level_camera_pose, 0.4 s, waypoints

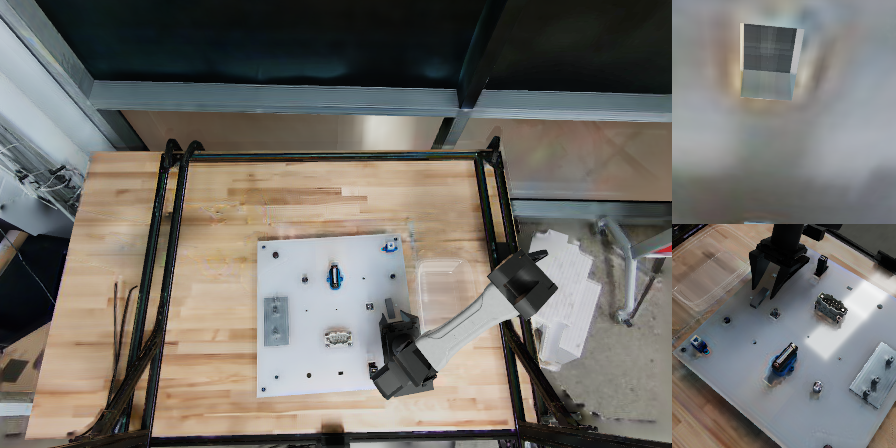R 159 1020 169, -7 90 44, -99 0 -17, 43. Camera 1065, 2 93 37, 100 -2 0
R540755292493590544401500483043

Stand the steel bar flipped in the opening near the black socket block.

R539749293496596529402501482042
